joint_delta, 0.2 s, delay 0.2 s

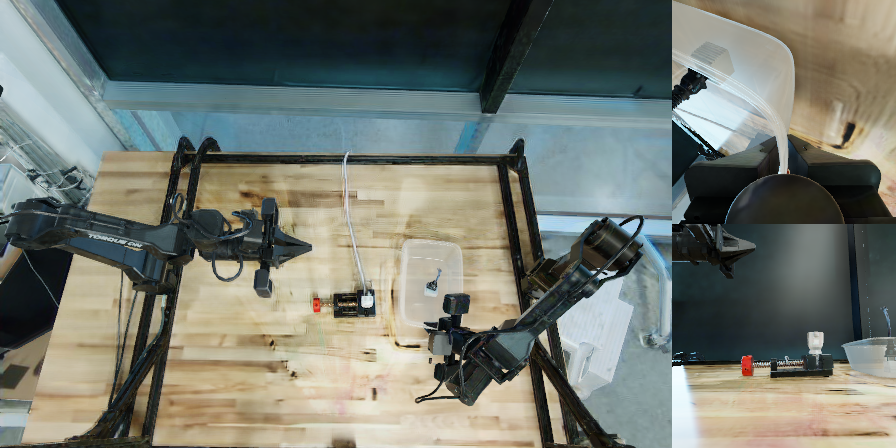R joints 46 97 46 -35 45 40, 272 105 49, 54 -46 -71, 9 87 -49, 5. Camera 477 303 1040, 1 -41 -91, -100 -2 0

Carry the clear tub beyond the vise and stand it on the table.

R485453569400499479495
